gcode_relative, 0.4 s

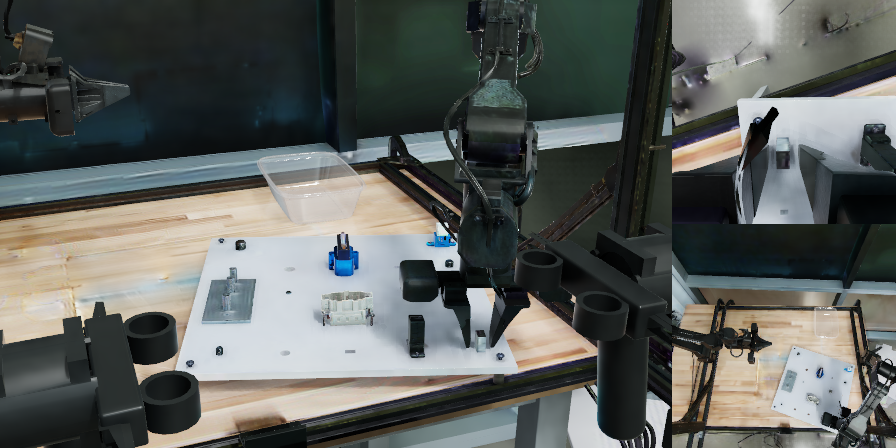R 199 341 44, 0 -1 -100, 95 -32 0, 24. Camera 629 1070 532, -31 -87 -38, -94 33 -1

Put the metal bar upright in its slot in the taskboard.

G91 G1 X0.8 Y-0.2 Z7.5 A0.0 B0.0 C0.0 S25.7
